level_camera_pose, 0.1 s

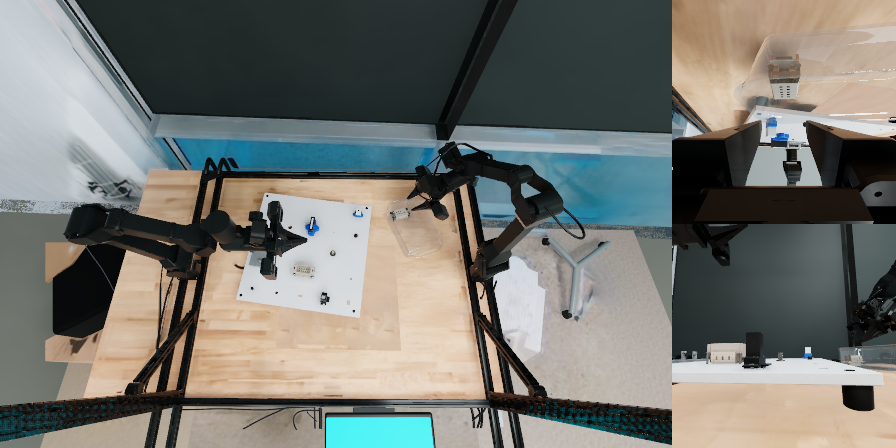R 261 949 517, -71 68 -17, 23 0 -97, 40. Camera 1038, 1 91 42, 100 -1 0
R565737379429568483523500403040

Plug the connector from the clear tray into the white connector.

R565738379429568483523499403040
